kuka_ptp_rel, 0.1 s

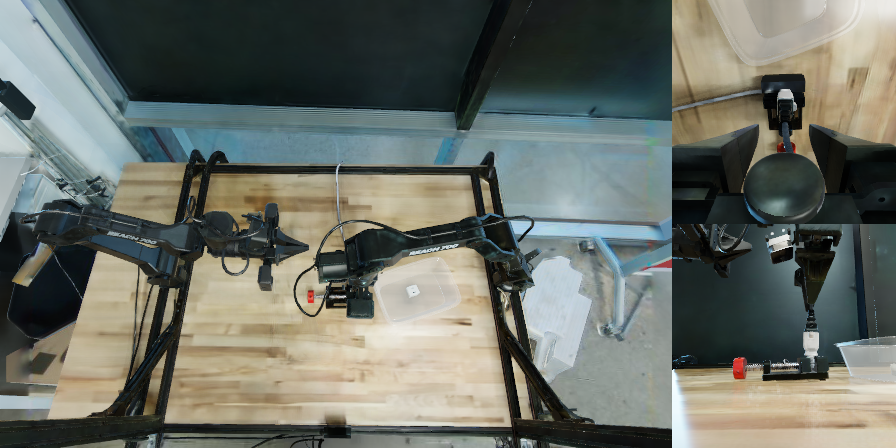R joints 7 121 109 -75 1 9, 416 50 132, 7 -1 -100, 3 100 -1, 48. Camera 468 315 1034, 0 -43 -90, -100 -1 0

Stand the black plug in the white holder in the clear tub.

PTP_REL {A1 0.00, A2 0.17, A3 0.34, A4 -0.35, A5 0.00, A6 0.13}
GRIP(47.3)
